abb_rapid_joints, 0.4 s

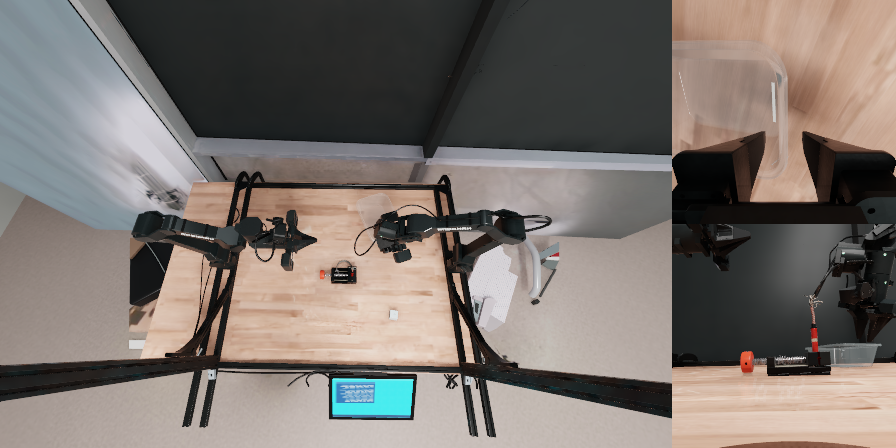R joints -9 85 51 -46 16 -30, 264 -88 78, 14 -30 -94, -32 89 -33, 32. Camera 460 315 1058, 2 -42 -91, -100 -3 -1
MoveAbsJ [-8.6,84.7,51.1,-45.7,15.5,-30.2], vmax, fine, tool0;
g_MoveTo 32.2;

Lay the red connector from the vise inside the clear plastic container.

MoveAbsJ [-7.2,73.5,45.8,-38.9,6.2,-25.7], vmax, fine, tool0;
g_MoveTo 32.5;
